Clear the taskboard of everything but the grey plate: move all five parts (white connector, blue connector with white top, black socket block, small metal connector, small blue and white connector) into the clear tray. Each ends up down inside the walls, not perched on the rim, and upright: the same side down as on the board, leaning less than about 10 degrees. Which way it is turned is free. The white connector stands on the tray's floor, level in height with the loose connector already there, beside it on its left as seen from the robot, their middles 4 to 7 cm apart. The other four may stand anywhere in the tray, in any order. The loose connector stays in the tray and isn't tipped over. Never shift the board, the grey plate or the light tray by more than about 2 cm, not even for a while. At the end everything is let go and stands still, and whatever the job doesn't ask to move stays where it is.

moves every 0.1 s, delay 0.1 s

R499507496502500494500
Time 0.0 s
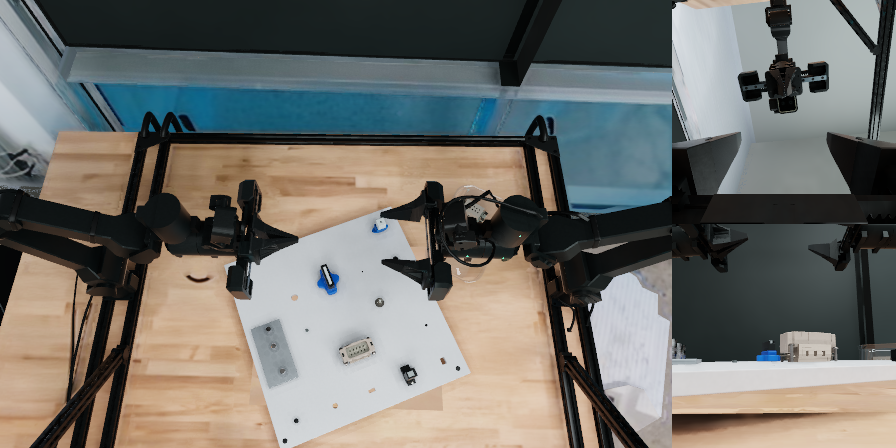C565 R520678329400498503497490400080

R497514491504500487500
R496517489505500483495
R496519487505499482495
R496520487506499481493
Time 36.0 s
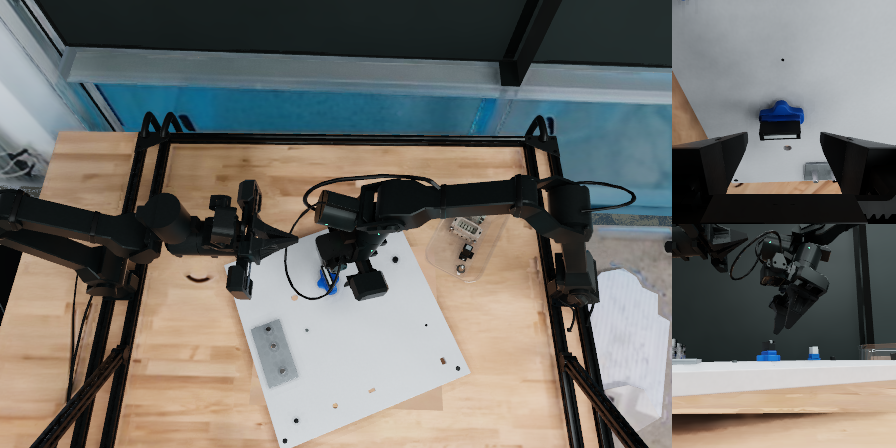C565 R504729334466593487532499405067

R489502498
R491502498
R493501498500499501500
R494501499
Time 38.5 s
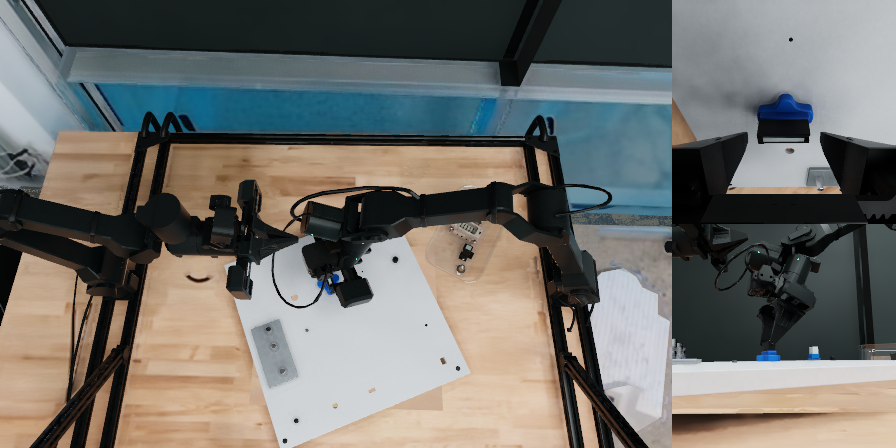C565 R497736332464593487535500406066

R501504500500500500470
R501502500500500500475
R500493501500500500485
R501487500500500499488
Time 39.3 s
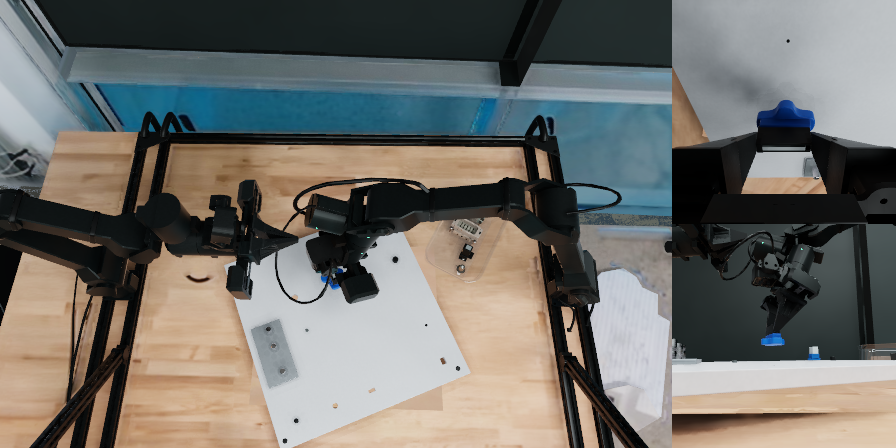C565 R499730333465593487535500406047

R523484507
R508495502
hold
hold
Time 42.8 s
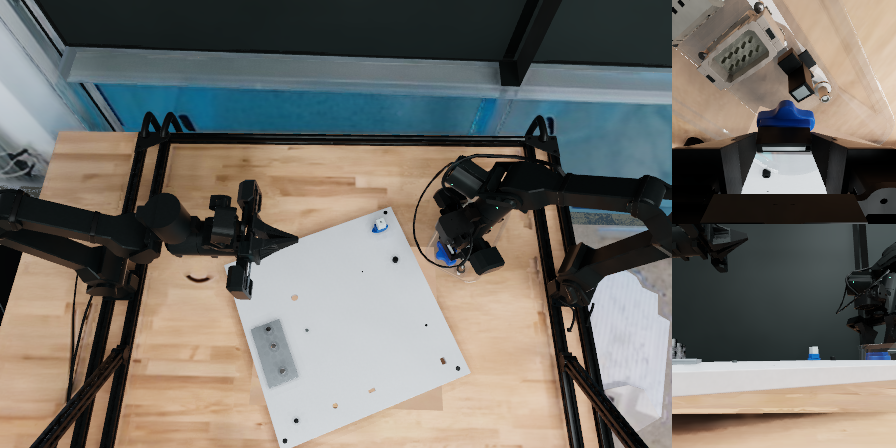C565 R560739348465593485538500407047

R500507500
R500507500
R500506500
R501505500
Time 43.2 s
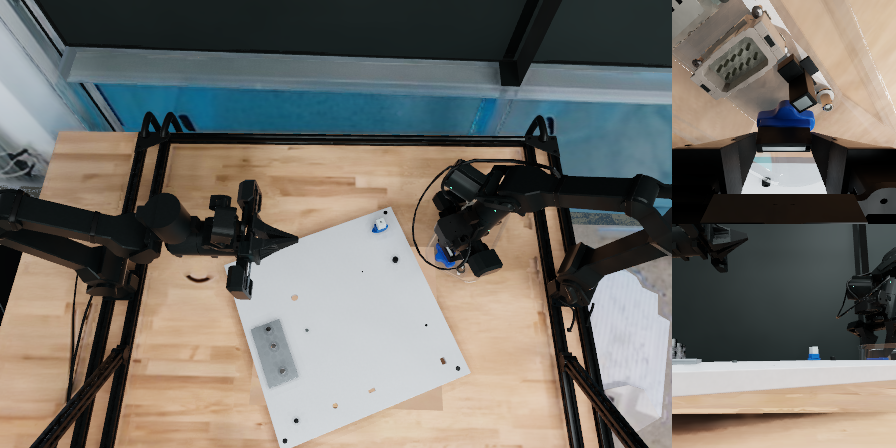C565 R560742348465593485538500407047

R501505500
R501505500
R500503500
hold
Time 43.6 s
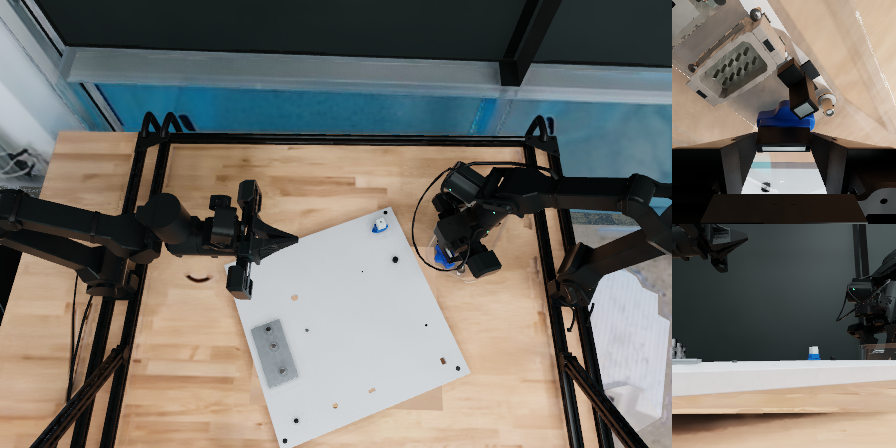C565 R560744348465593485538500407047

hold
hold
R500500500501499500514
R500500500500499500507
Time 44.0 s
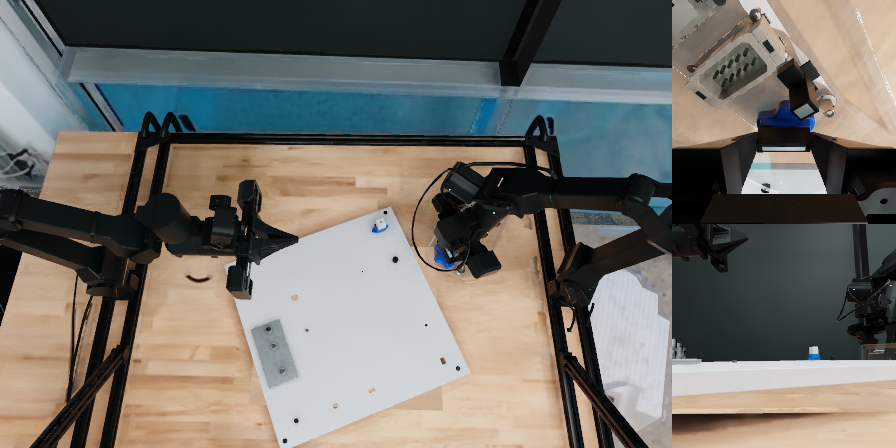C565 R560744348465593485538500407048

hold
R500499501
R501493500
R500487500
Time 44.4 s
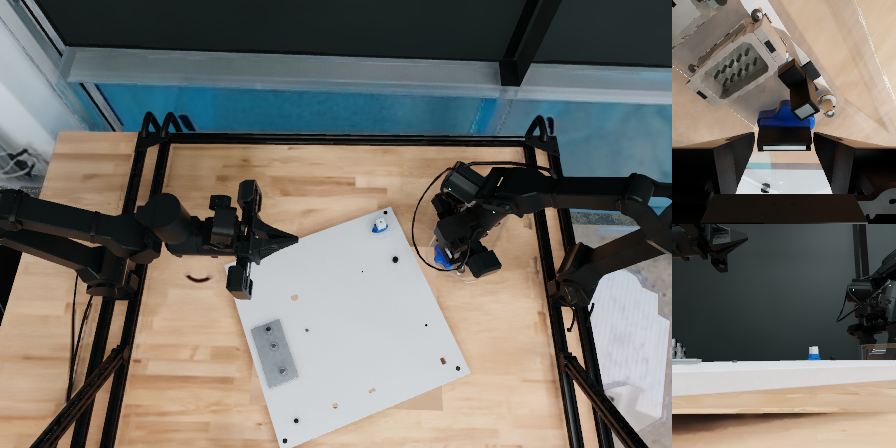C565 R560744348465593485538500408054

R498475500
R496466502501500499500
R488467504502501497500
R482474507502501495500
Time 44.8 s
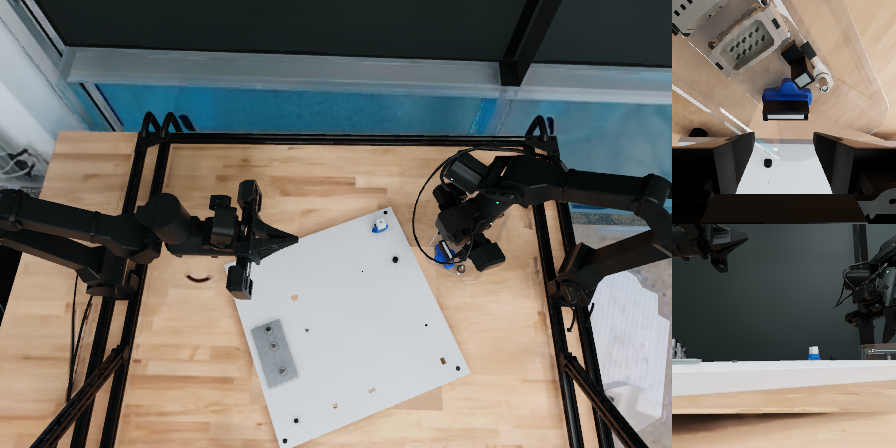C565 R558733348466593486539500408054

R474484511503501494500
R472493512503501492500
R470498512504501490500
R470499513505502489500
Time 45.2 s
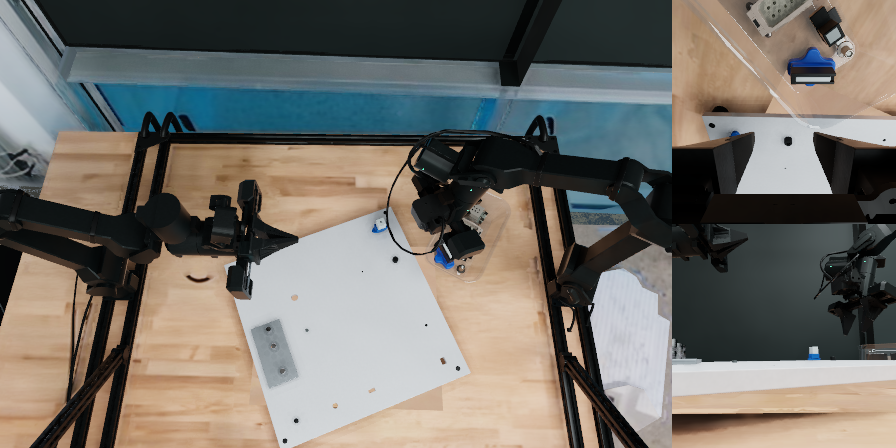C565 R549728352473596489538500408054

R475500511506502488489
R480502509506502487489
R479503509505502489489
R479505509504502492494
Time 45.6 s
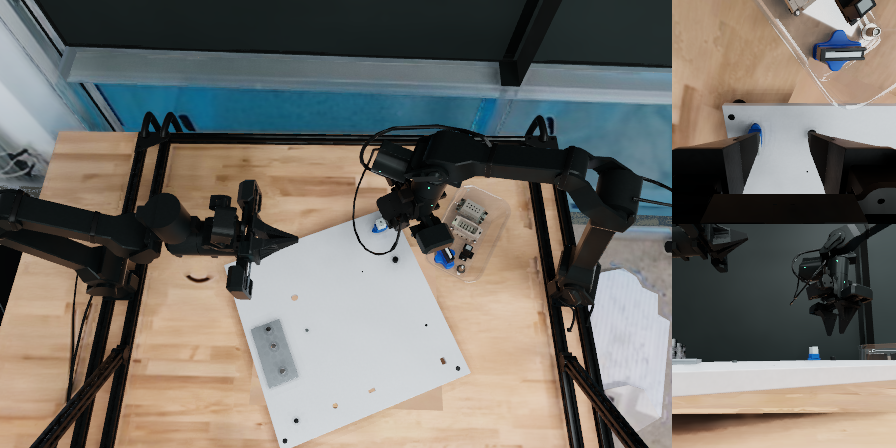C565 R539728357489599496536500407045

R482505507502501494500
R491502505501501497500
R492503504
R491503503501500499500
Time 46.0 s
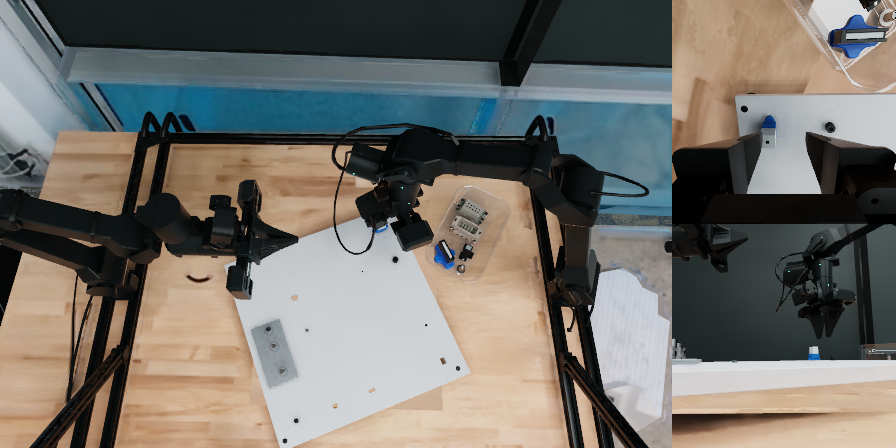C565 R532729360498600499534500406040

R491503503
R493502503
R495502502500500498500
R494502503
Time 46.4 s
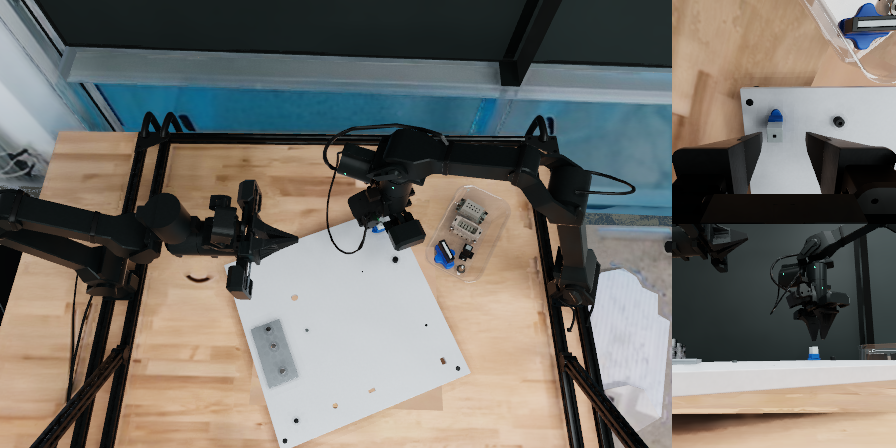C565 R529731361499600500534500406040

R494502503
R495503502
R496502503
R498500502
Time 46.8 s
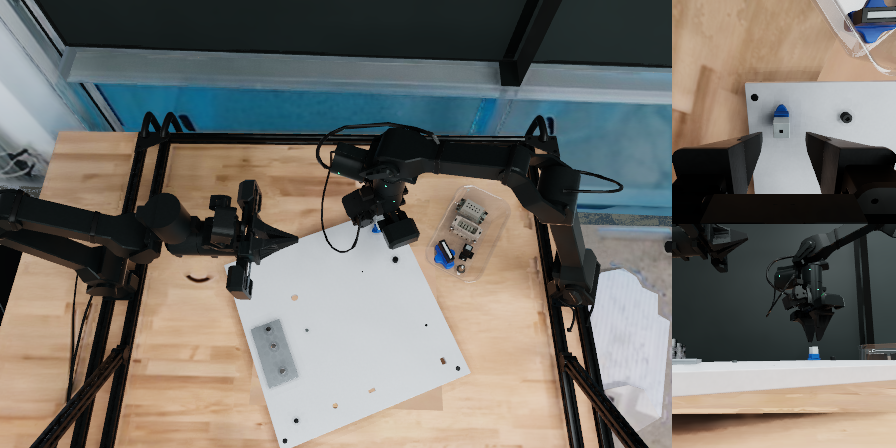C565 R527731362500600500534500406040

hold
hold
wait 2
R501506501501501500500
R500512499
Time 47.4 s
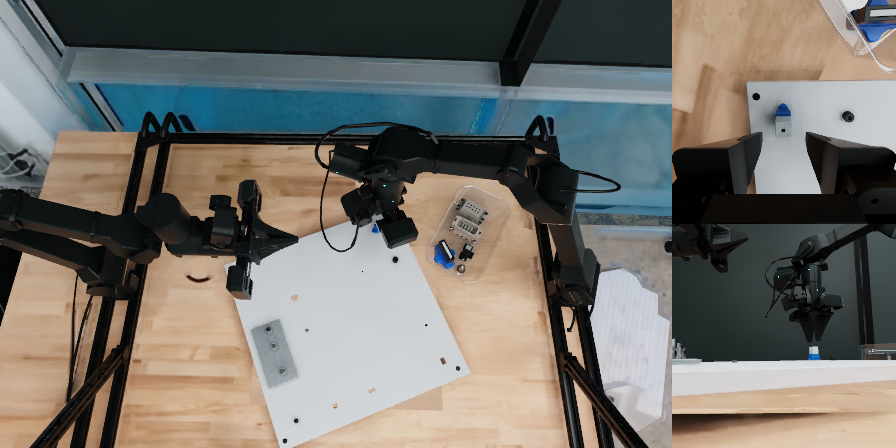C565 R526732362500600500534500406040

R501515500
R500515499
R500511500500500500487
R500508500500500499487
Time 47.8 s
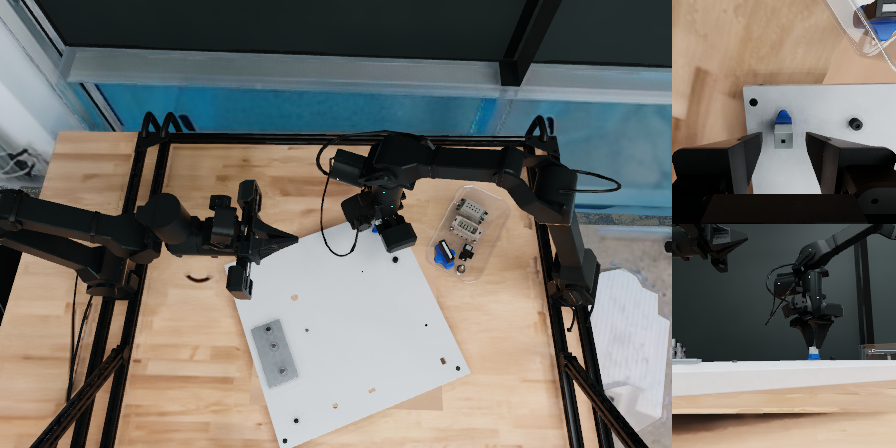C565 R526737362500600501534500406037

R500504500500500500472
R501502500500500500479
R500493499500500500489
R501486501500500500491
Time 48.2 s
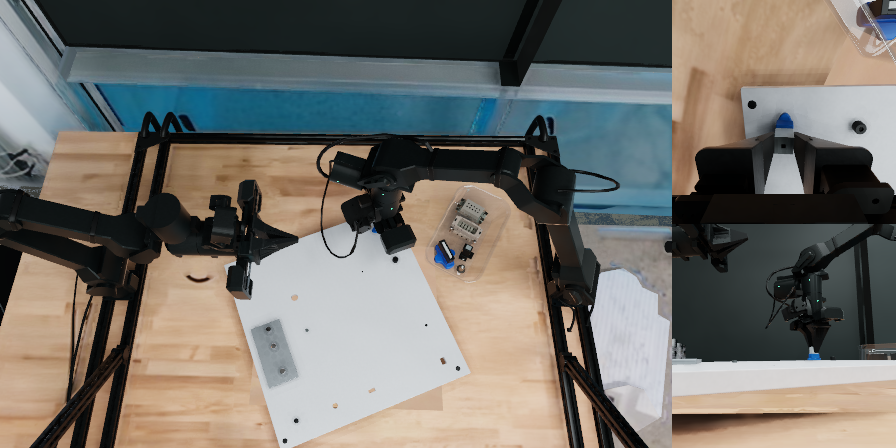C565 R526738362500600501534500406016

R500470500500500500491
R500458499500500500491
R499470499
R500490500
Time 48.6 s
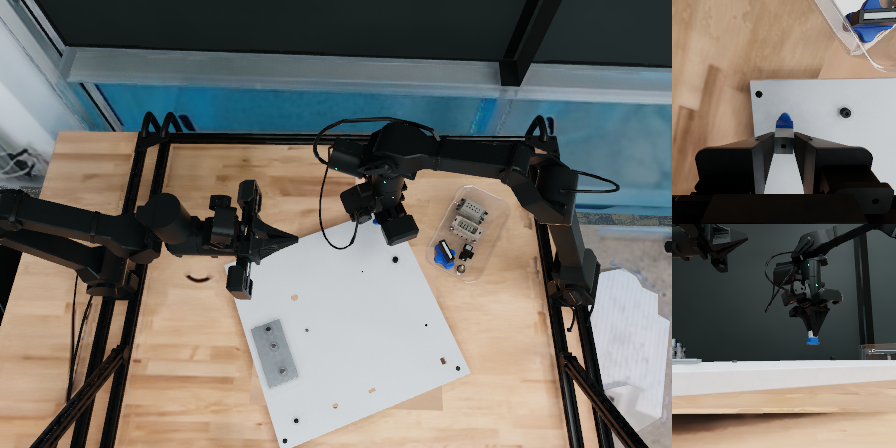C565 R526727362501600500534500406016

hold
hold
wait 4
R510499499500507500490
R519498497500513500490
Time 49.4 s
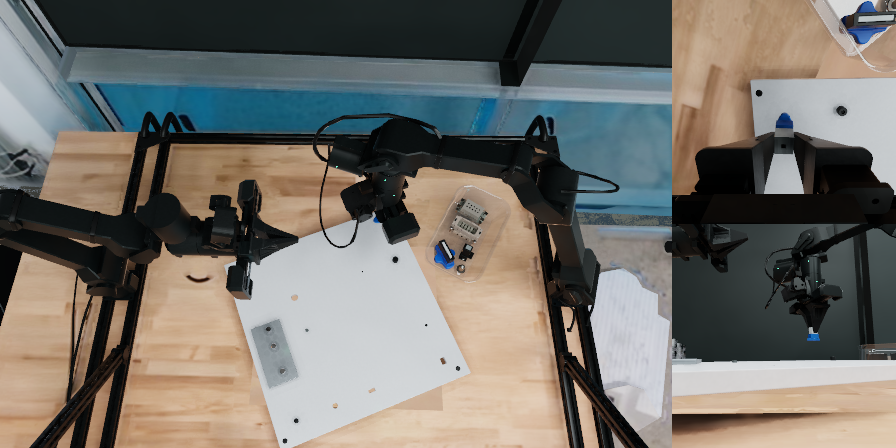C565 R527726362501600500533500406016

R526498497499518500490
R527497496500519500490
R526497496500520501490
R525498497500521501490
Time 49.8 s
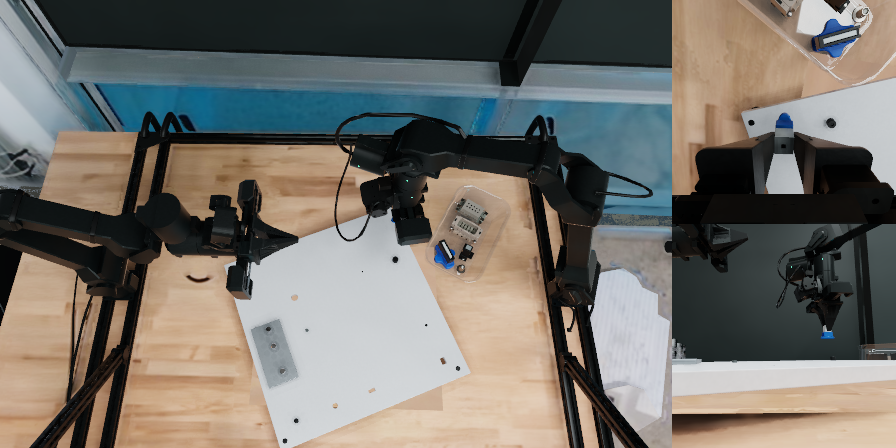C565 R536725361501600500513500401016

R522499497500519500490
R519499498500517500490
R522500497500517500490
R526500497500519501490
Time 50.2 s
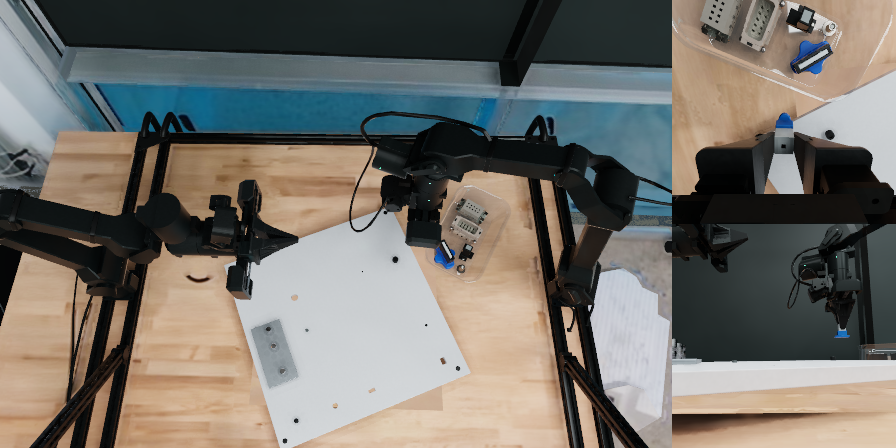C565 R546724359501600500484500401016

R528500496500518500490
R529500497499517500490
R531505496500516500490
R532510496500517500490
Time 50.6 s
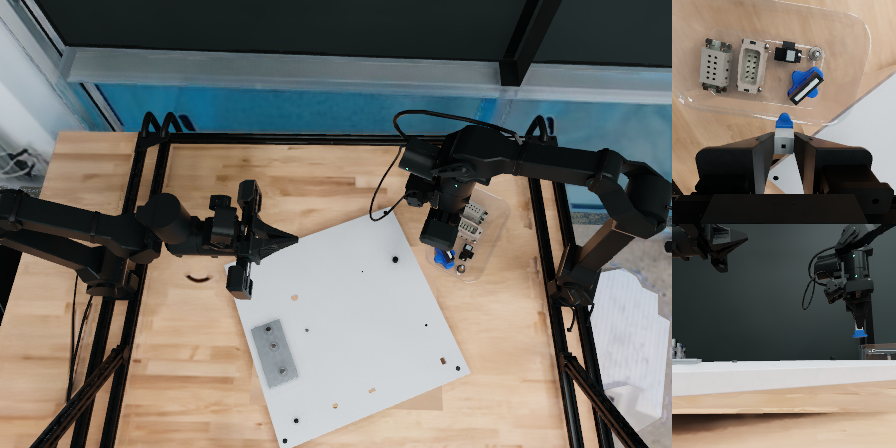C565 R557724357501600500460501408016

R523520496500513500490
R514526498500508501490
R506518500500503500490
R502516500
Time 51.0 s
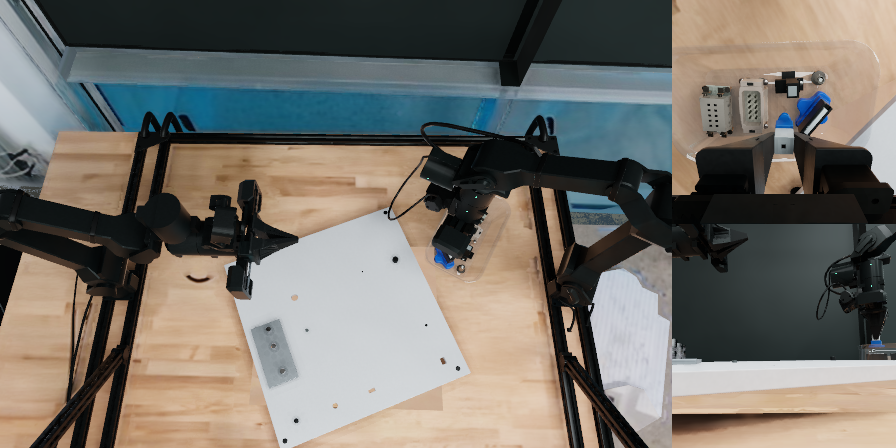C565 R565732356500600500447501415016

R499517501
R500519500
R500513500
R500510500
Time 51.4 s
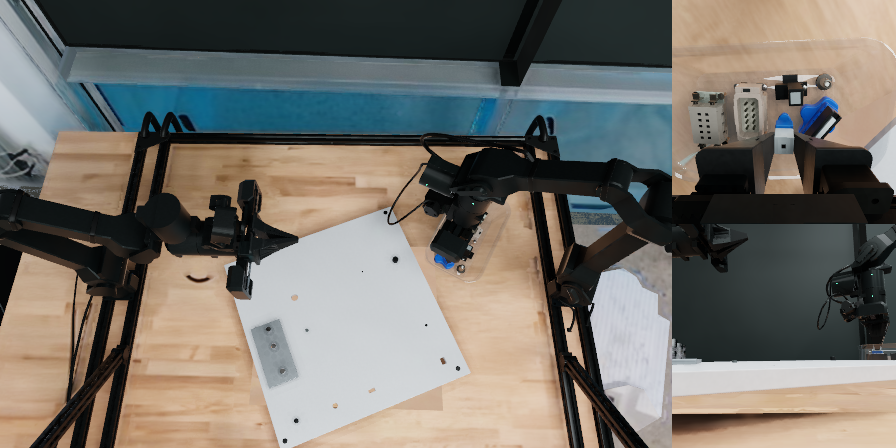C565 R566738356501600500446501416016

R500509500
R500509499
R500507499
R500506500
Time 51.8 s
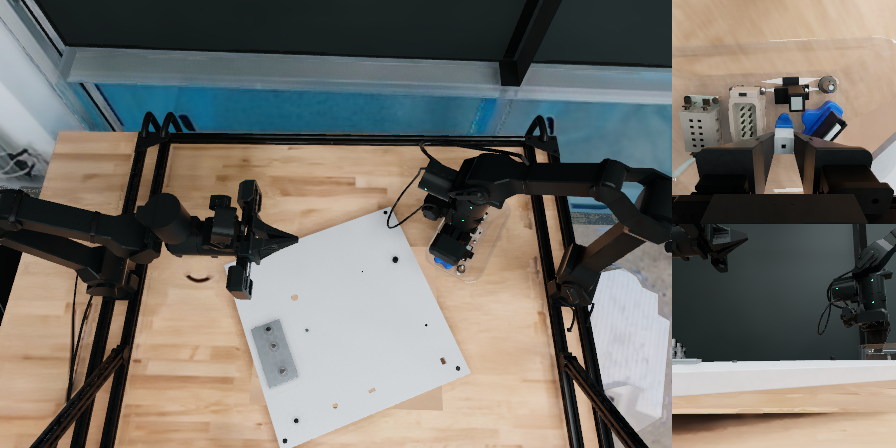C565 R566741356501600500446501416016

R500506501
R500505500
R500504499
R500504500
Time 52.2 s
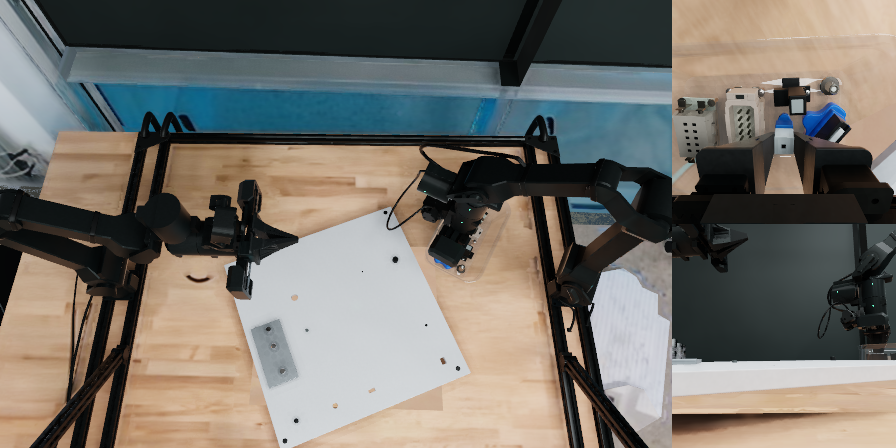C565 R566744356501600500446501416016

R500503500
hold
hold
hold
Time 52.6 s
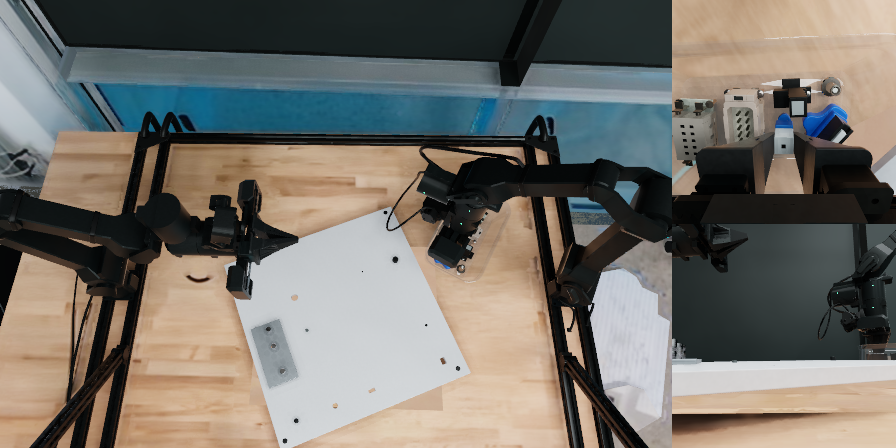C565 R566745356501600500446501416016

R500500500500500500514
R500500500500500501507
hold
R501499500
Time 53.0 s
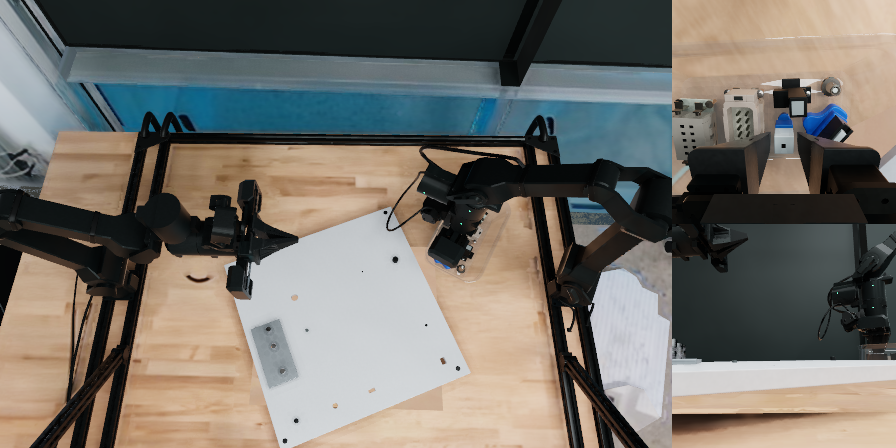C565 R566745356501600500446501416024

R501493500
R500487500
R499474501
R498463501
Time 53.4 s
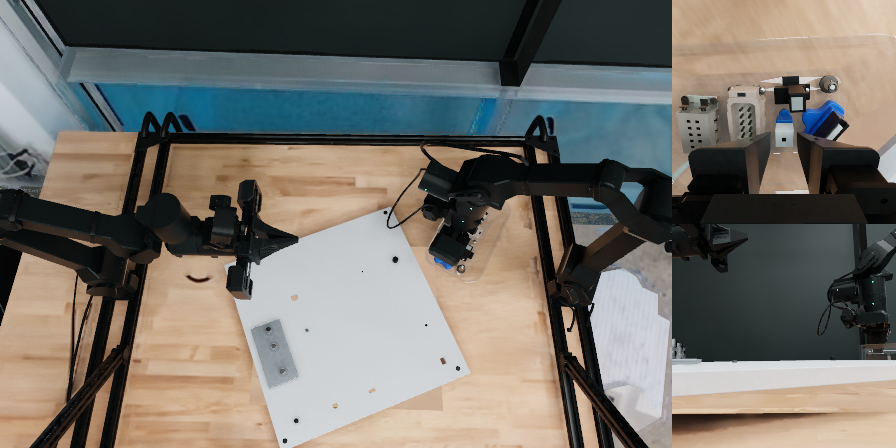C565 R566741356500600501446500416023

R494458505
R491459509
R489468511500500500515
R490477510500500500515
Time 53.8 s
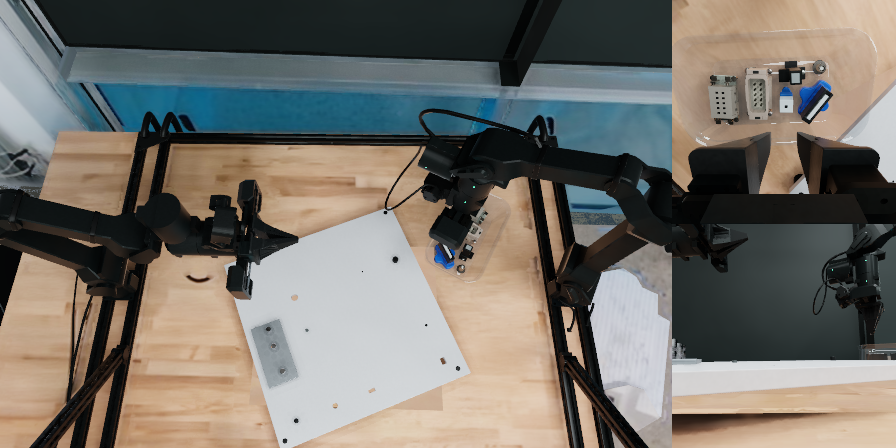C565 R564727358500600500446500416023

R491484509500500500523
R491486509500500500516
R492488509500500499524
R492487508500500500516
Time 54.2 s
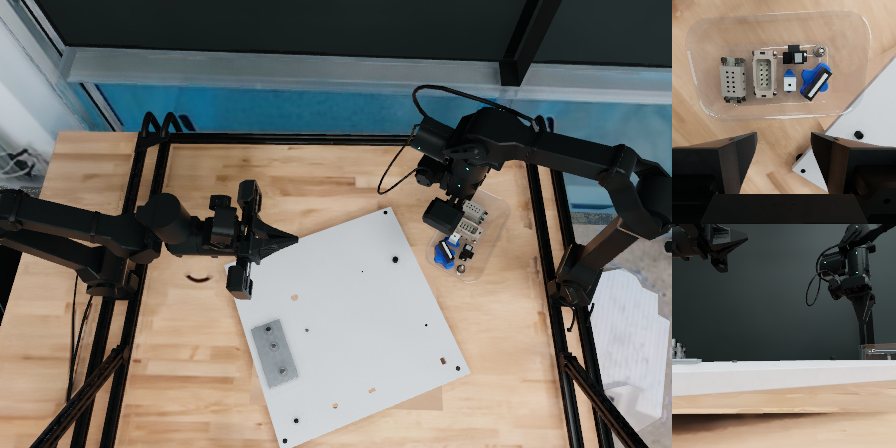C565 R560719362500600500446500416049

R492487508500500500523
R492488508500500500516
R495493505500500500509
R499498501
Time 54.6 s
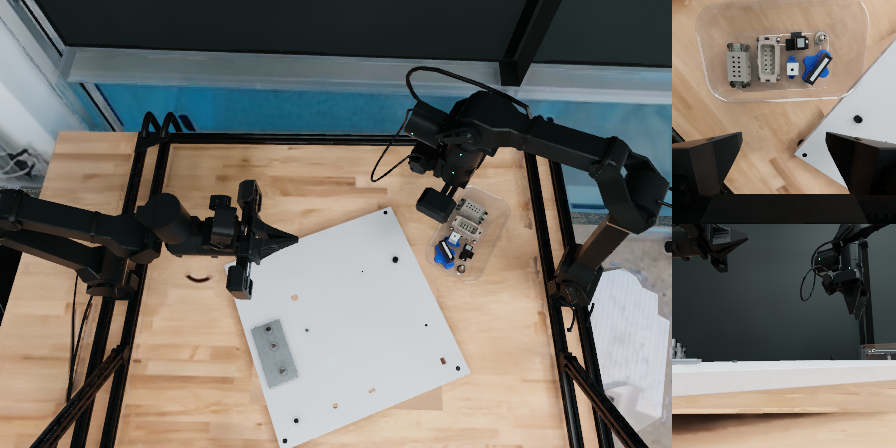C565 R556714366500600500446500416078

hold
hold
hold
hold
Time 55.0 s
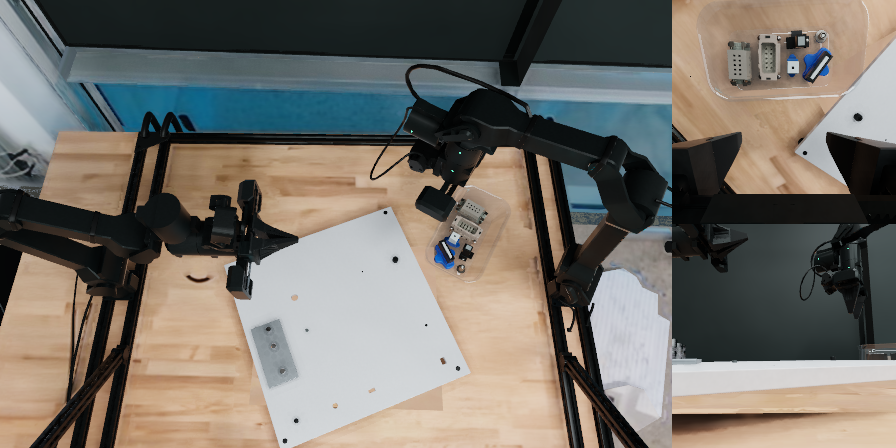C565 R556713366500600500446500416079

hold
hold
hold
hold
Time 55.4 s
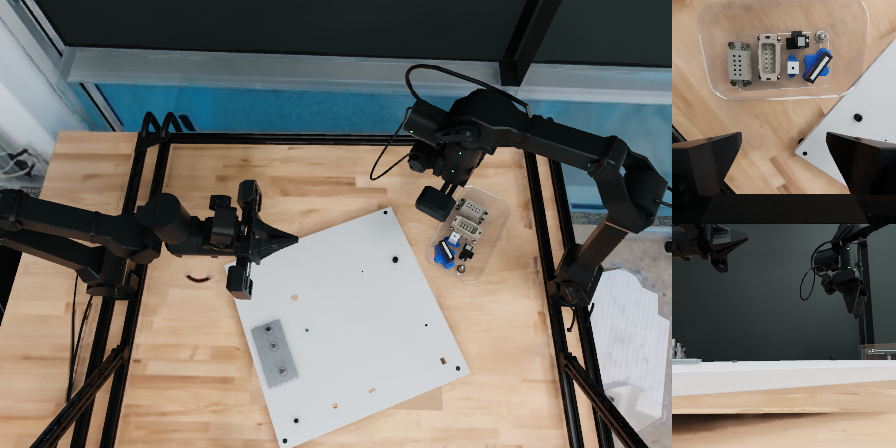C565 R556713366500600500446500416079

hold
hold
hold
hold
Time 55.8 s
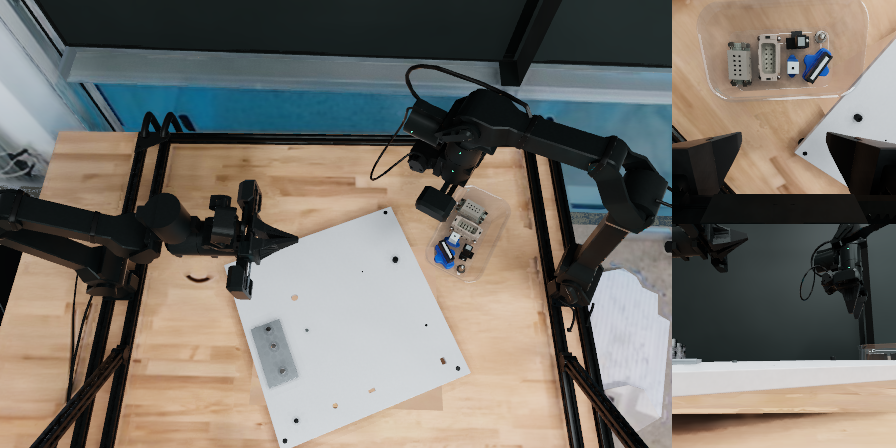C565 R556713366500600500446500416079

done
